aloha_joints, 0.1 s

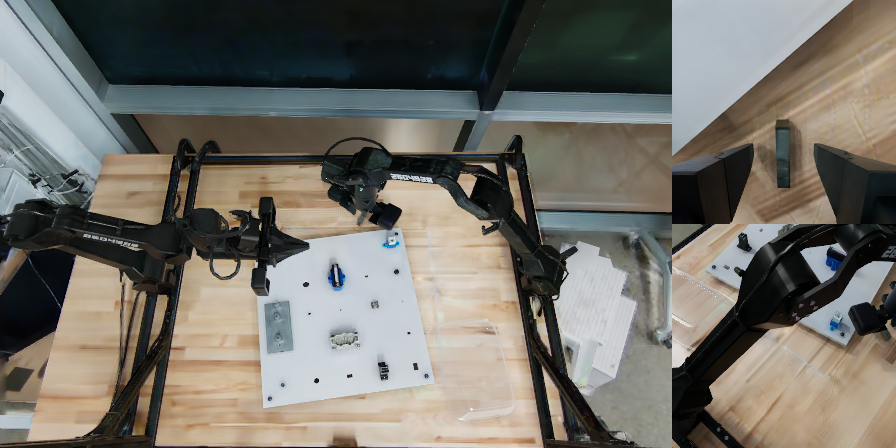R joints -24 136 110 -64 -1 97, 417 -183 19, 0 2 -100, 85 -52 -1, 45. Camera 465 308 1047, 2 -41 -91, -100 -1 -2
[-0.424, 2.377, 1.921, -1.120, -0.018, 1.692, 0.56]

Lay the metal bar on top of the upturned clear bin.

[-0.420, 2.376, 1.894, -1.086, -0.003, 1.696, 0.57]
